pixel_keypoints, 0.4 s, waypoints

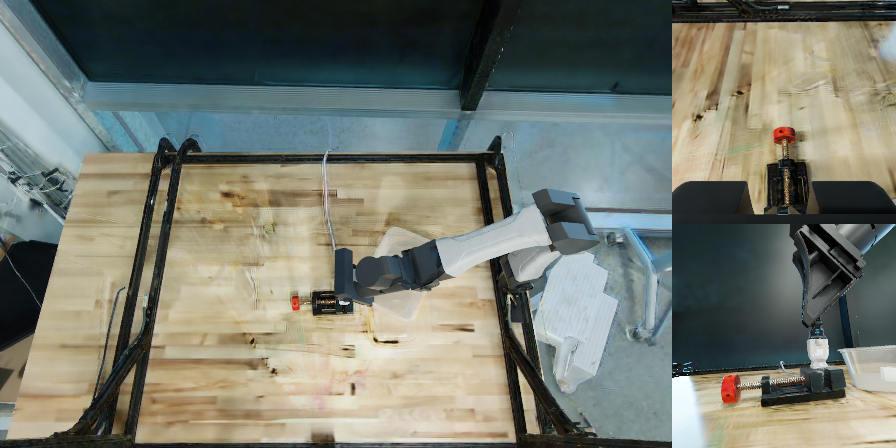R 14 162 994, -77 25 59, 1 -91 41, 9. Camera 1080, 0 -41 -91

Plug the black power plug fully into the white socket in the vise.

R550593500506623496506590505
